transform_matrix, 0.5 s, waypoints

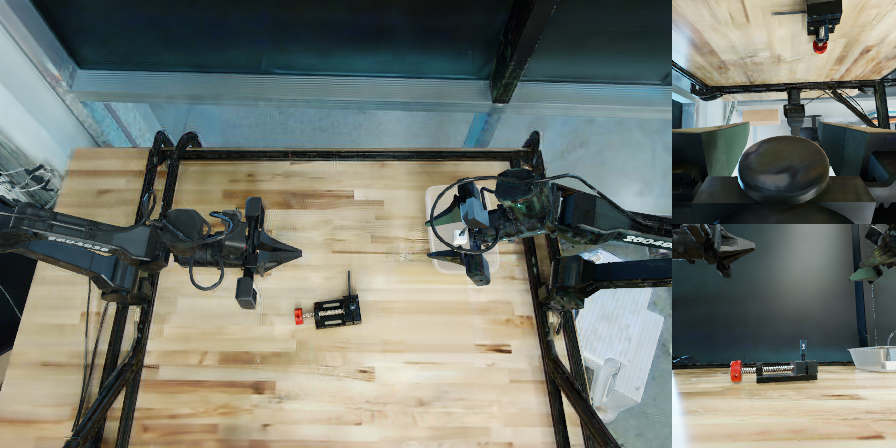R 296 -43 235, 87 1 -50, 1 100 4, 59. Camera 458 297 1027, 2 -42 -91, -100 -2 -1
matrix: -0.500 0.010 0.866 0.296 0.039 0.999 0.011 -0.043 -0.865 0.039 -0.500 0.235; gripper: 0.059

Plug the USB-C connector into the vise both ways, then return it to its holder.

matrix: -0.899 -0.063 0.434 0.201 -0.051 0.998 0.041 -0.111 -0.435 0.015 -0.900 0.170; gripper: 0.045
